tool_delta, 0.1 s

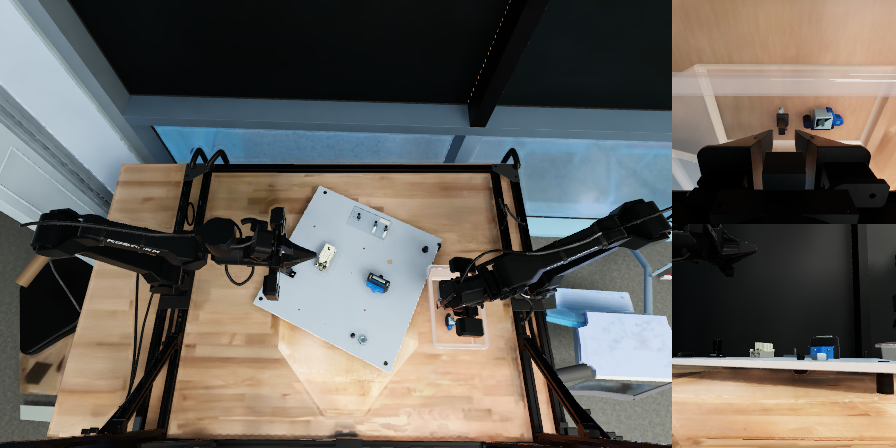R 283 1019 251, -27 96 1, -2 0 -100, 20. Camera 1056, -1 91 42, 100 1 0

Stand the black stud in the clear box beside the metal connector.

R484490456500499500501
